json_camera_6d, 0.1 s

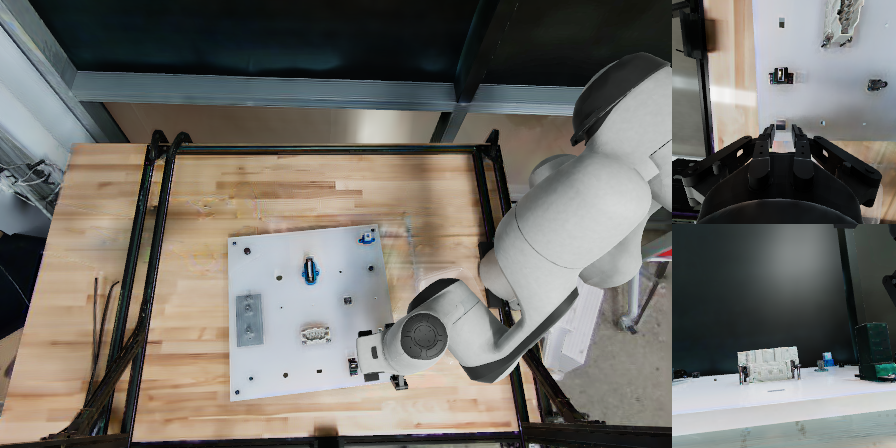R 120 298 943, -4 40 92, -13 -91 39, 28. Camera 1041, 4 -40 -91
{"arm": {"position": [0.120, 0.298, 0.943], "rotation": [-0.991, 0.101, -0.083, -0.126, -0.913, 0.389], "gripper": 0.028}}

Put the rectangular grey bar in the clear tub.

{"arm": {"position": [0.113, 0.303, 0.945], "rotation": [-0.992, 0.104, -0.078, -0.126, -0.910, 0.395], "gripper": 0.028}}
